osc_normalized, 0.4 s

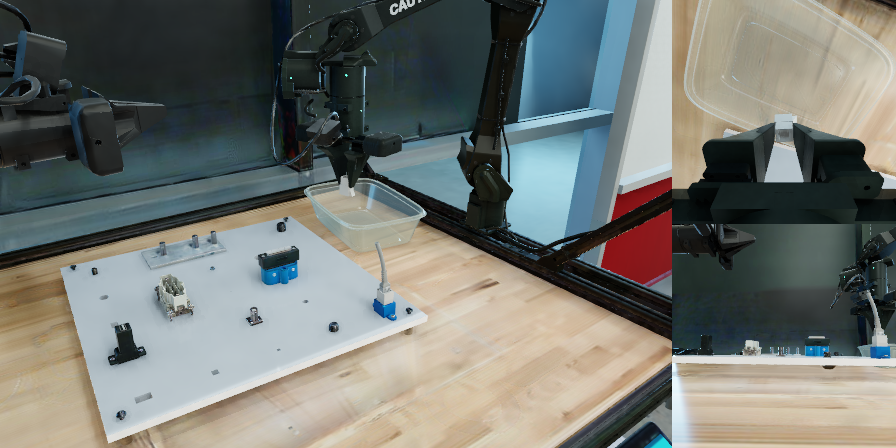R 191 -150 108, 1 1 -100, -28 96 1, 18. Camera 699 557 402, -52 -76 -40, -83 56 0

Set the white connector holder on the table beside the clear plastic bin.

[-0.053, -0.266, -0.003, 0.003, -0.001, -0.112, 1.00]
